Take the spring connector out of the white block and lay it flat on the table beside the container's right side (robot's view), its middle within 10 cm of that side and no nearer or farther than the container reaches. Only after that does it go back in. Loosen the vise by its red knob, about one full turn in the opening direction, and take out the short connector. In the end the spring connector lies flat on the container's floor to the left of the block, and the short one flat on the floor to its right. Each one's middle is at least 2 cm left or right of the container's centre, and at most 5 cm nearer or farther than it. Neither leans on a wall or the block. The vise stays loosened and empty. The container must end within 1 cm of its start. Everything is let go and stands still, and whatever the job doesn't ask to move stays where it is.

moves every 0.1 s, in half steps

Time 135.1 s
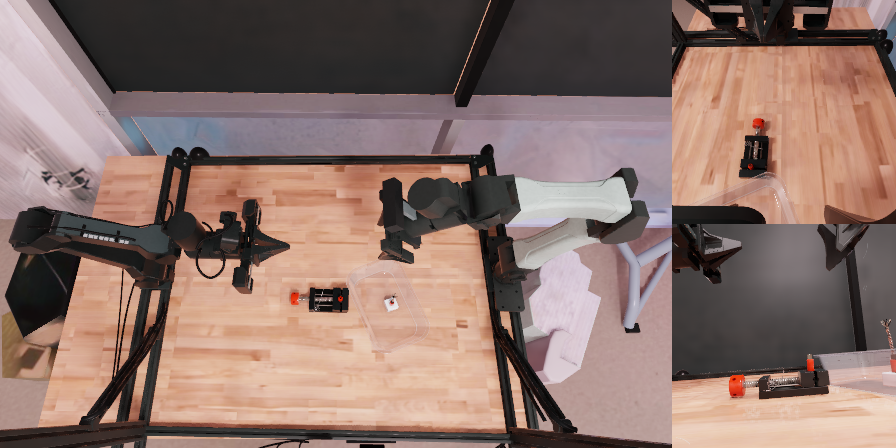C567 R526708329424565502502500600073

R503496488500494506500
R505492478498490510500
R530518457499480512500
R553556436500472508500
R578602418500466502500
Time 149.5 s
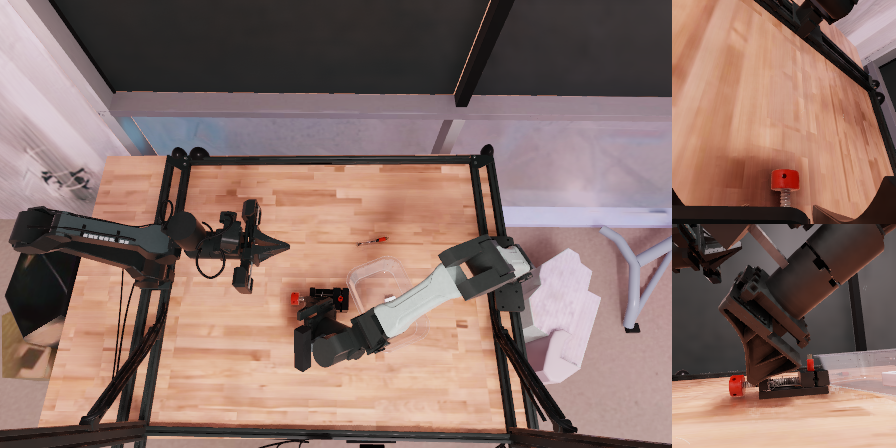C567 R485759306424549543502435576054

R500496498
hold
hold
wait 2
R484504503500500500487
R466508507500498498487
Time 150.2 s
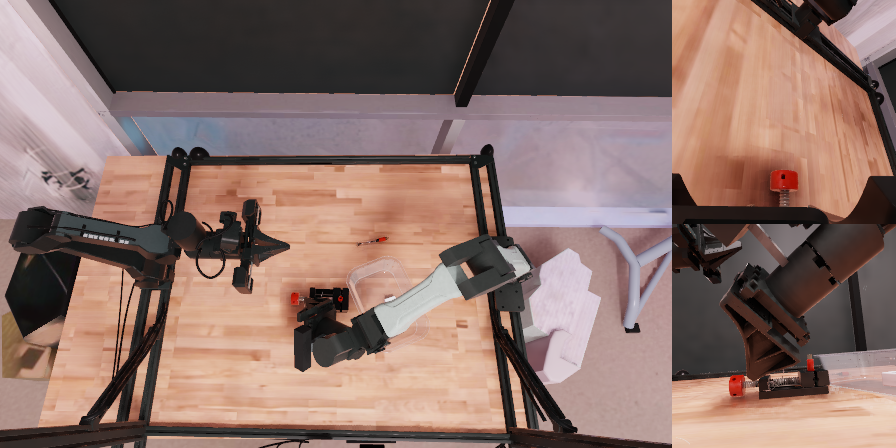C567 R485758306424548543502435576040

R450512512500498500495
R437516517500498500505
R451540522
R471566523504498492500
R487574521506498490500
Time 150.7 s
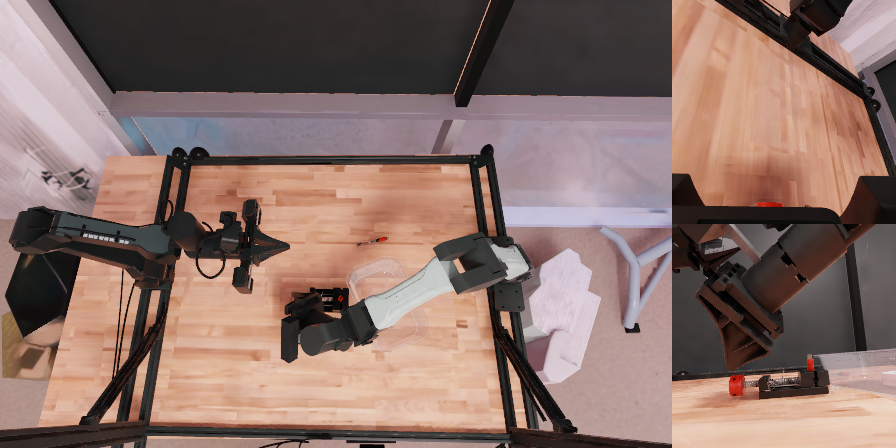C567 R478756310423547543505437577040

R491570516504498492500
R495560514504500494500
R499556514504500494500
R503558512504500494500
R504560510504500492500
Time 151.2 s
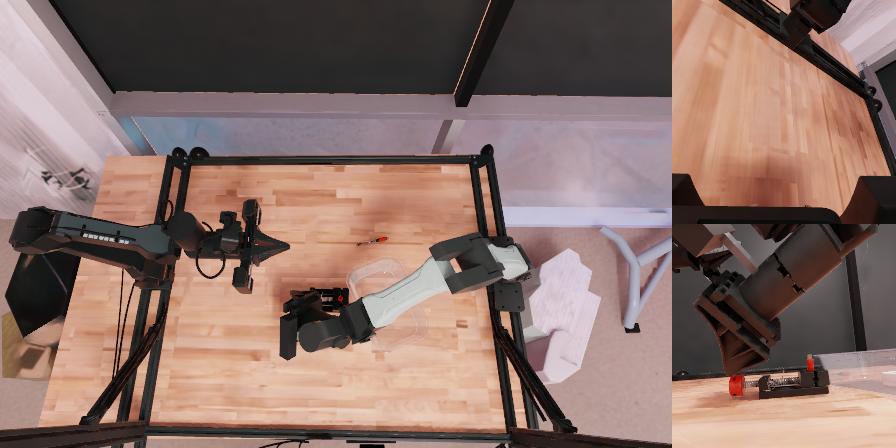C567 R477758311423546543505437577040

R504558510504500492500
R502554508504500492500
R502554508504500492500
R502556508504500490500
R504550508504500490500
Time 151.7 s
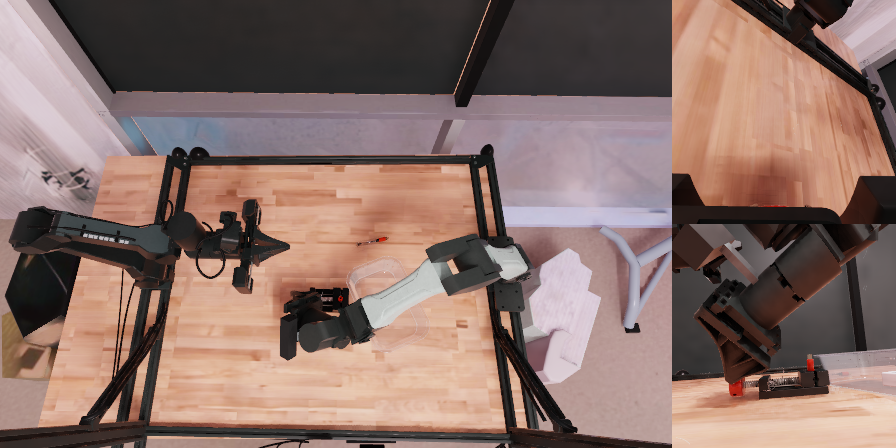C567 R477762311423547543504436577040

R504536508504500492500
R500512502
hold
R498494498
R498494498
R498494498
R498496498
R498496498
R498494498
R498496498
R498496498
R498496498
R498496498
R498496498
R498496498
R498496498
R498496498
R498496498
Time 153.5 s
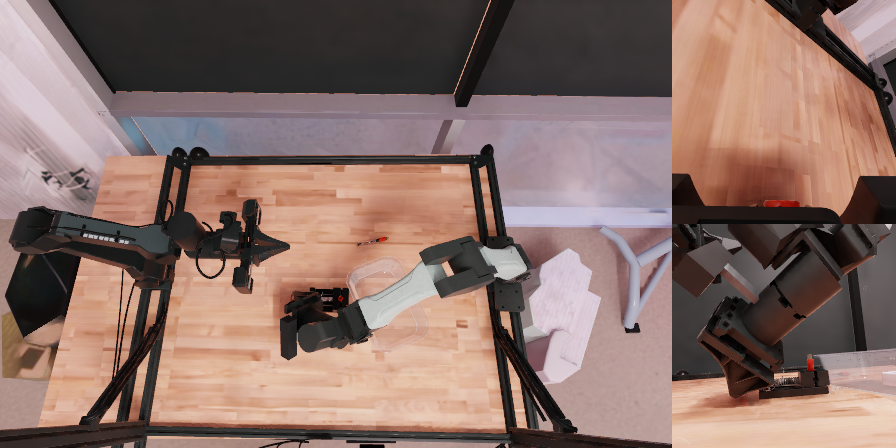C567 R478765312425549544502435576040

R498498496500498500461
R500500494498498500461
R500502492482498499472
R500502490464498500472
R497494484436498505472
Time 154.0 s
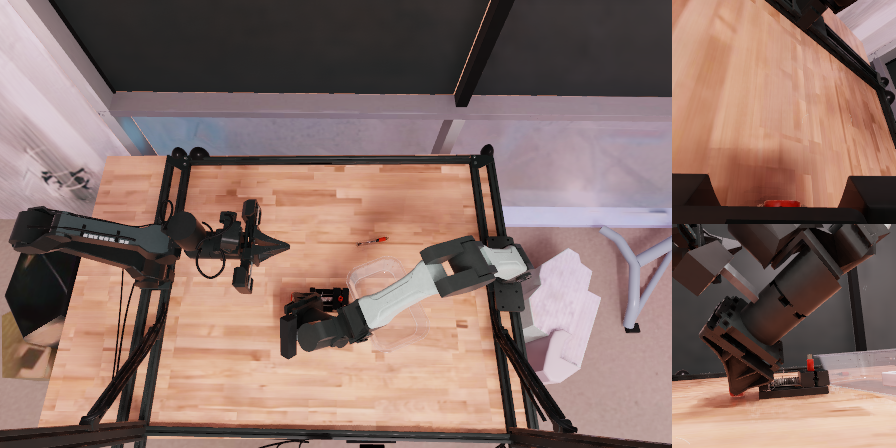C567 R478765312425551542502438579029

R493486480408496508490
R493478478384494511490
R491470476370494514490
R495474480362496512490
R499476482360496510490
